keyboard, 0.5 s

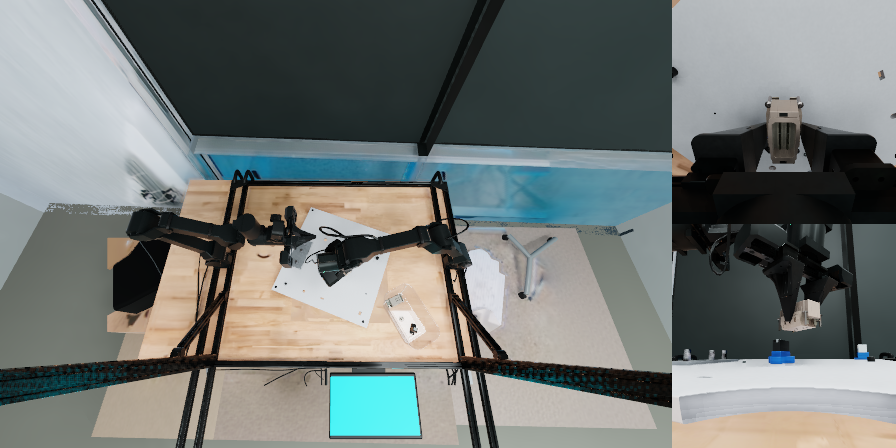R 32 927 259, -10 99 14, -80 1 -60, 33. Camera 1029, 0 91 42, 100 0 0

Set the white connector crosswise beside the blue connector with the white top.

> d51 f36 w34 i1 e33 x33
